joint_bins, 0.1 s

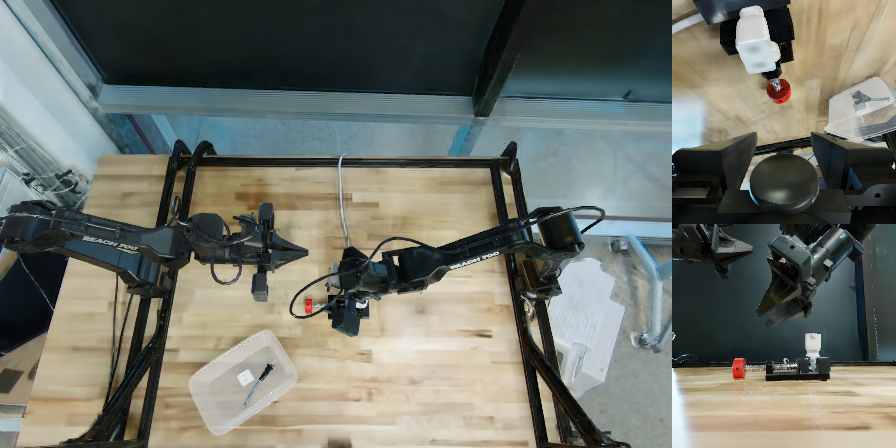R joints 8 108 70 -9 5 17, 493 51 109, 69 1 -72, 14 98 15, 55. Camera 478 305 1039, 0 -42 -91, -100 -1 0

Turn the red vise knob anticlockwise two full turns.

128 129 128 130 128 130 178
